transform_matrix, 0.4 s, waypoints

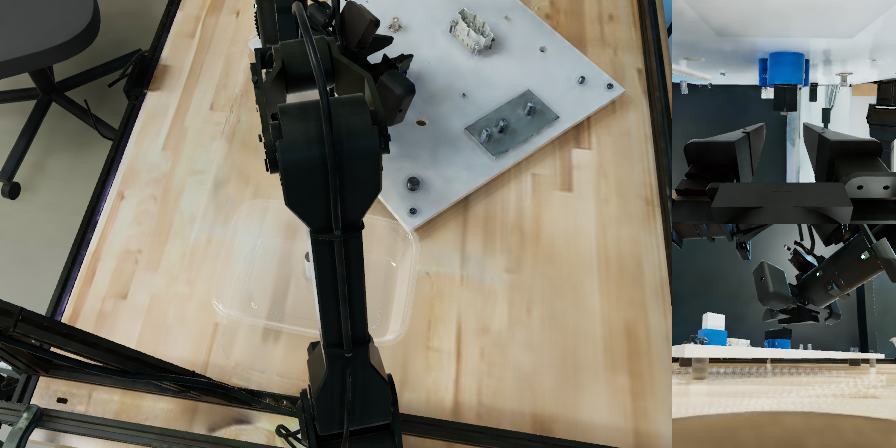R 482 12 92, 69 -66 -32, 69 72 0, 36. Camera -115 2 709, 47 7 -88, 15 -99 1
matrix: -0.230 0.691 0.685 0.482 0.217 0.723 -0.656 0.012 -0.949 -0.003 -0.316 0.092; gripper: 0.036

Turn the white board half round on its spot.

matrix: -0.212 0.716 0.665 0.489 0.232 0.698 -0.678 0.006 -0.949 0.010 -0.314 0.062; gripper: 0.035
